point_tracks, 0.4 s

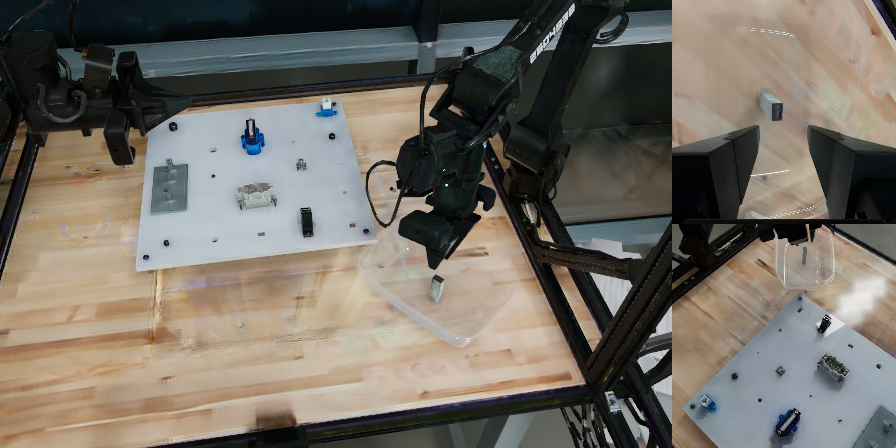R 150 48 859, -10 87 48, -59 34 -73, 33. Camera 759, 0 -67 -74
0: (457.4, 181.6, 0.801)
1: (449.1, 250.3, 0.878)
2: (431.8, 264.4, 0.839)

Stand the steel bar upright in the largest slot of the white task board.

0: (455.6, 183.9, 0.804)
1: (450.5, 252.6, 0.881)
2: (432.5, 266.9, 0.842)
